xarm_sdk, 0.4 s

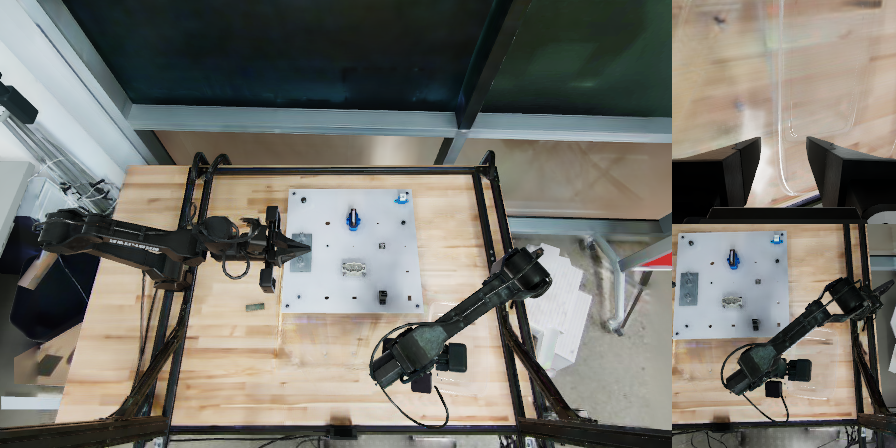R 255 211 74, -33 4 -94, -94 12 33, 36. Camera 477 301 1030, 0 -43 -90, -100 0 0
arm.set_servo_cartesian([254.6, 211.2, 74.4, 160.5, 0.1, -97.1])
arm.set_gripper_position(380)

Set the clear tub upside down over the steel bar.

arm.set_servo_cartesian([250.1, 212.1, 55.7, 160.2, 0.1, -97.1])
arm.set_gripper_position(379)
